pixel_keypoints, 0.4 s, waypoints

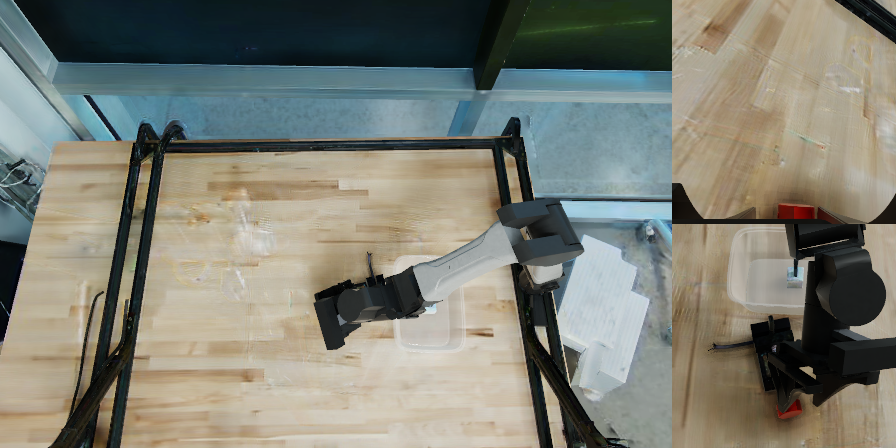R -13 180 1059, -74 21 64, -28 -96 -2, 52. Camera 1076, 0 -40 -92

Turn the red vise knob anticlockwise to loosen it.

R538625508495637510488598496
